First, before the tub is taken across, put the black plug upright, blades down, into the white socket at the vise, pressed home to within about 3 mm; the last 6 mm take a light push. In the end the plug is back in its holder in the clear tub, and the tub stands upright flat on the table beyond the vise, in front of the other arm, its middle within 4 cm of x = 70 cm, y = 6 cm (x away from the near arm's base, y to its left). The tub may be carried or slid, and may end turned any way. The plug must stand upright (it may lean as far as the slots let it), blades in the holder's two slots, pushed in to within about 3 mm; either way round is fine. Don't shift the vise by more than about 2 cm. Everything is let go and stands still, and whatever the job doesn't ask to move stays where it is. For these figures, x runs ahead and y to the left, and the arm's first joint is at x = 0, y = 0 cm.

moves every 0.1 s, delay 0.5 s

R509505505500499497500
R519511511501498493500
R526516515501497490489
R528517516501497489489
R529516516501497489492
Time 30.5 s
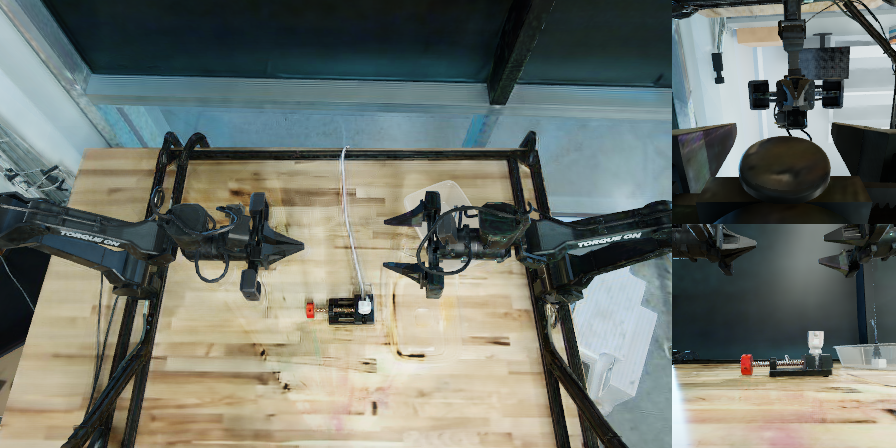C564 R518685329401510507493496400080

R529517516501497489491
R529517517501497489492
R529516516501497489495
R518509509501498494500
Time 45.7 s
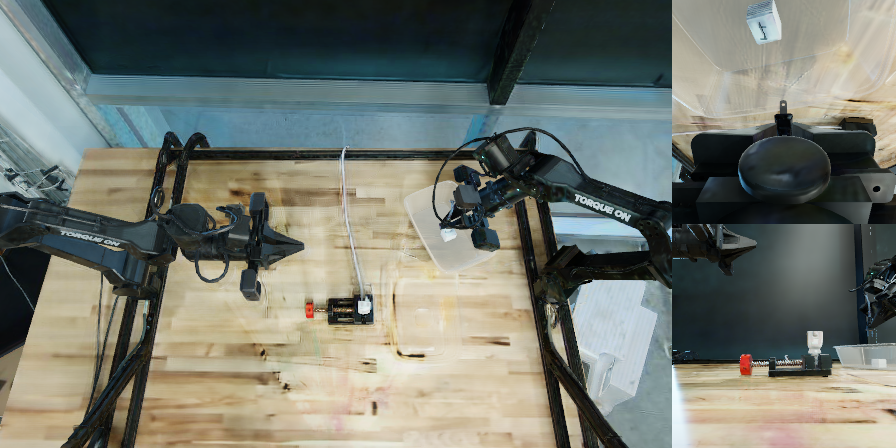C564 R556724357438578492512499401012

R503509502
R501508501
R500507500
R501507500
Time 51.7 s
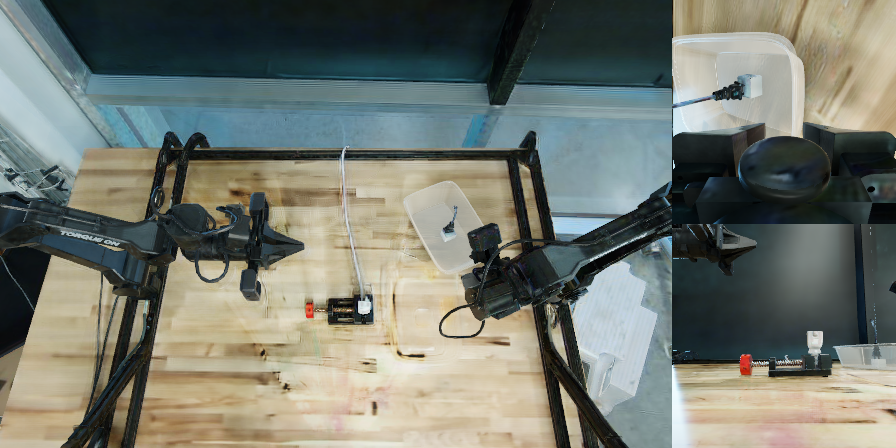C564 R570731337478582553531557424032

R498513505500499500500
R498514505500499500495
R498512504500499500495
R499510504500500501488
R499509504500500500490
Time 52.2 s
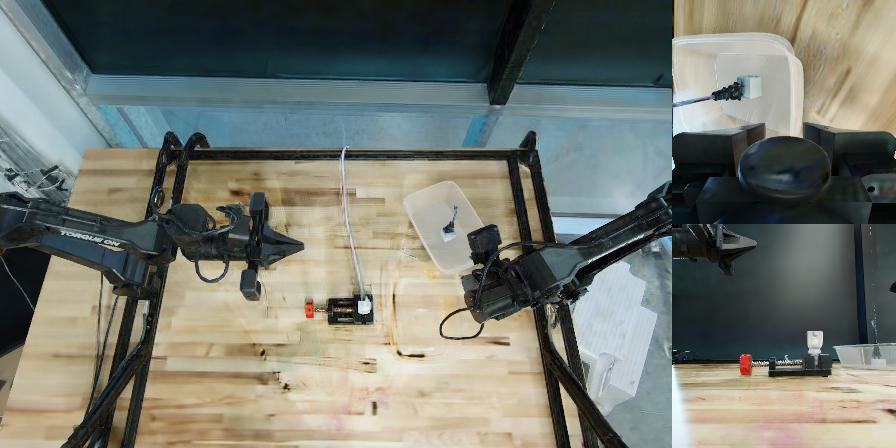C564 R570732337479582554531558424032

R499506502500500500476
R500502501500500500481
R500500500500500500492
R500500500500500500495
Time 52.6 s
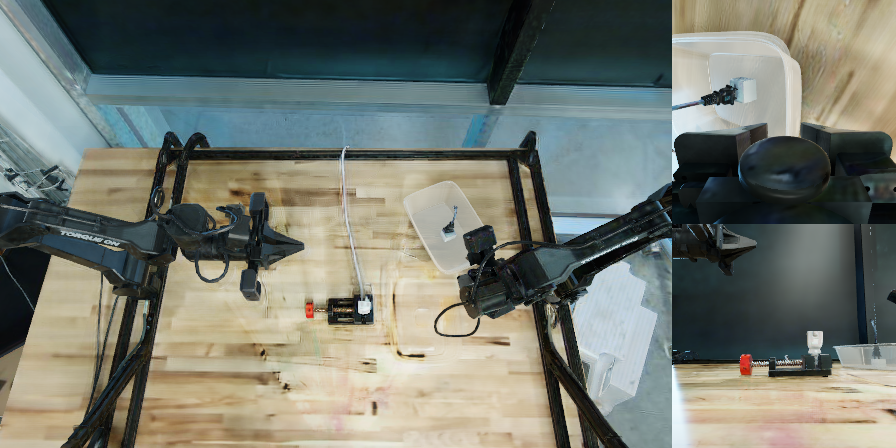C564 R570737339478582553532558425026

R500500500500499500495
R500500500500500500495
R500496500
R499492500
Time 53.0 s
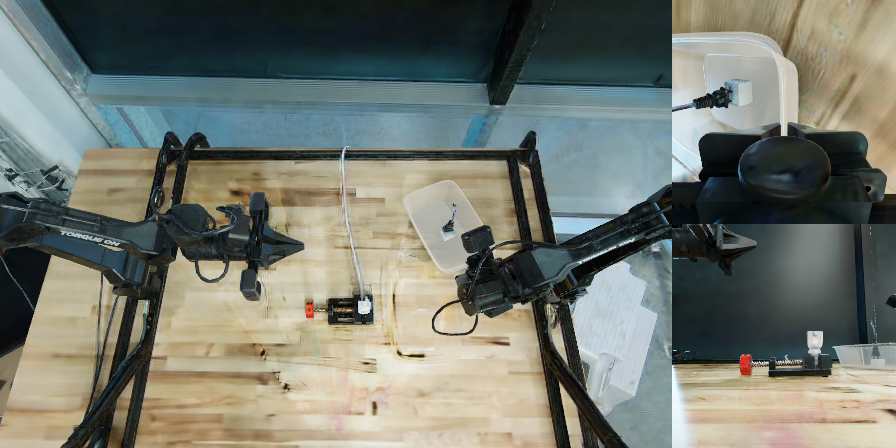C564 R569739339478582554532558425005

R500487500
R500484500
R500489500
R501497500
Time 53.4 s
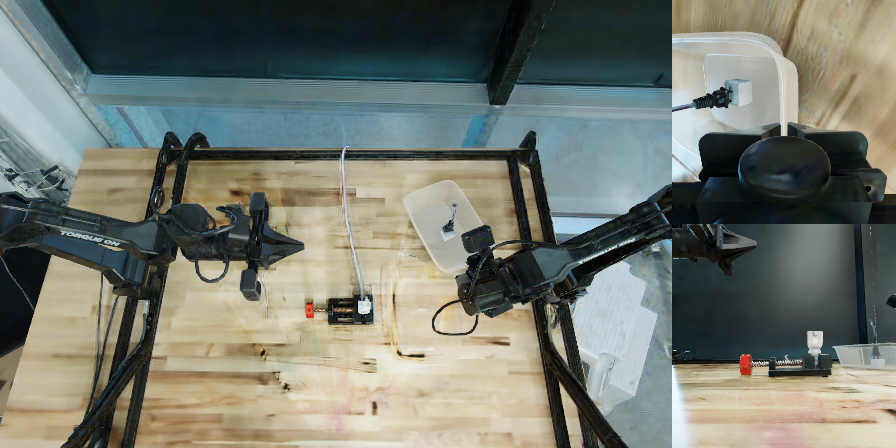C564 R569738339478582553532558425005

hold
hold
hold
hold
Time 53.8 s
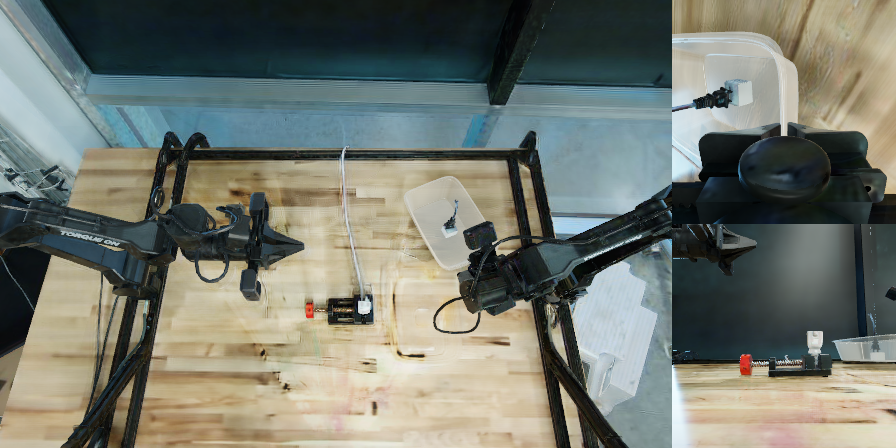C564 R569733339478582553532558425005

R497497500
R493495500
R485495500
R479496499
R470495498
R465495498
R477497499
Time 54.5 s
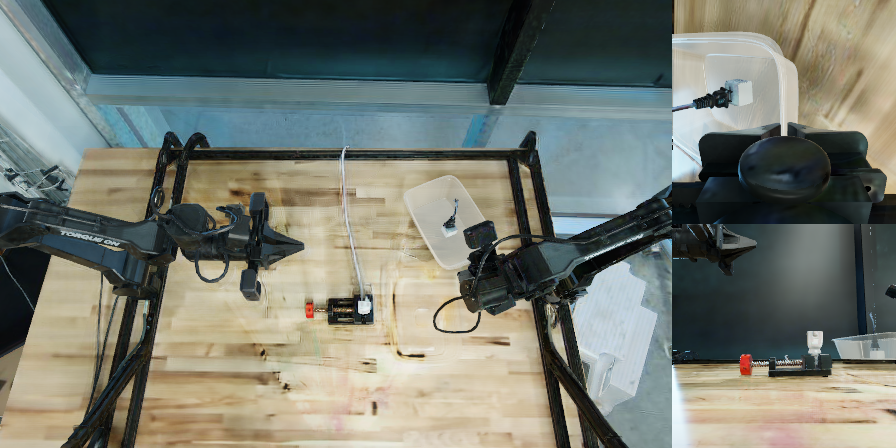C564 R569732339478582553532558425005

R477497500500498500495
R470496500
R466495500
R466494500500498501495
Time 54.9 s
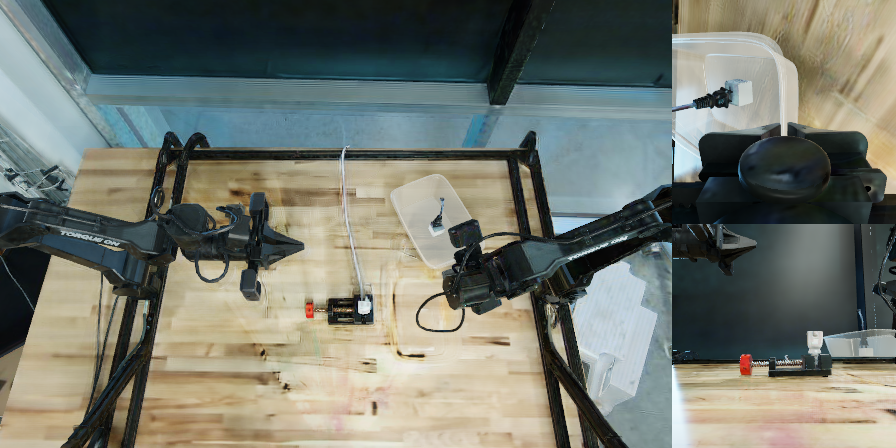C564 R559731339478582553532558425005

R465493500500497501495
R463493500500497500495
R478497500
R477497500500498500495
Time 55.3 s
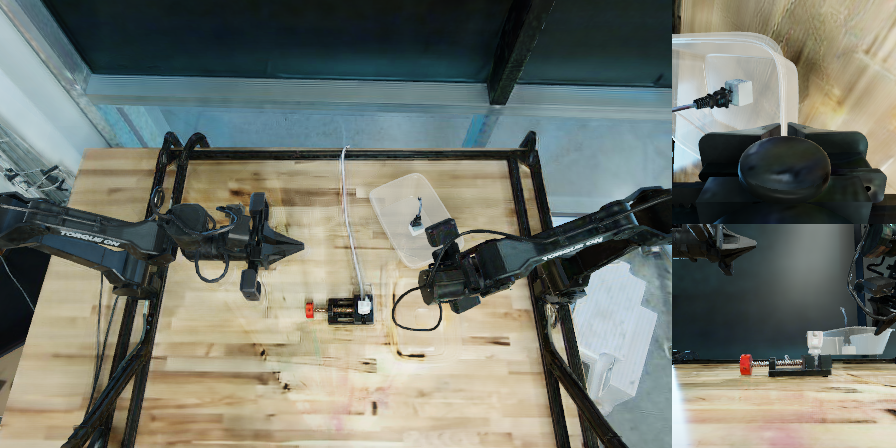C564 R548729339477582553533558425005

R470496500500497500495
R462493499500496500495
R478496500
R478498498500497500495
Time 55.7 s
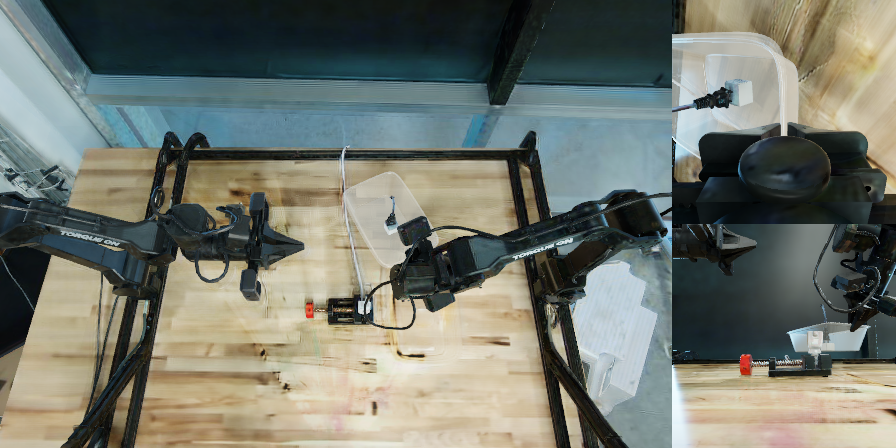C564 R535727339475582552535558426005

R470499496500495500495
R462497496500494500495
R477499498500496500495
R477500496500496500495
